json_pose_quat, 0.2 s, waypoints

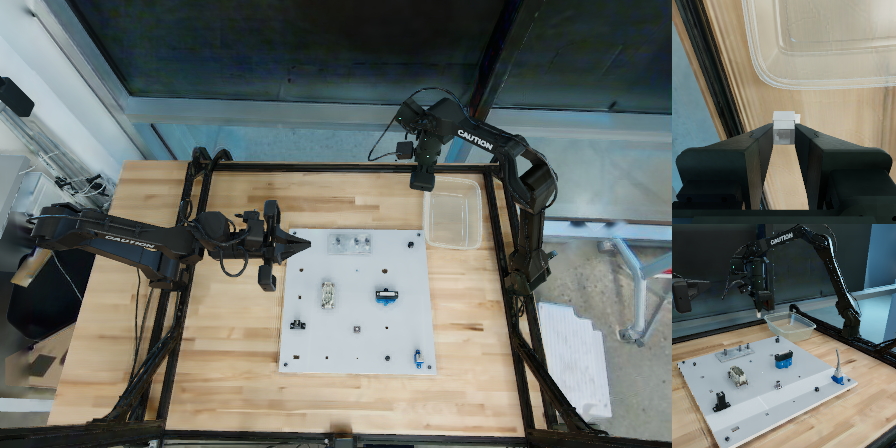R 250 -295 101, 0 0 -100, 18 98 0, 17. Camera 467 306 1038, 2 -43 -90, -100 -2 -1
{"arm": {"position": [0.250, -0.295, 0.101], "rotation": [0.000, 0.088, 0.996, 0.000], "gripper": 0.017}}

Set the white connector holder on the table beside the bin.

{"arm": {"position": [0.262, -0.314, 0.087], "rotation": [-0.001, 0.080, 0.997, 0.001], "gripper": 0.000}}
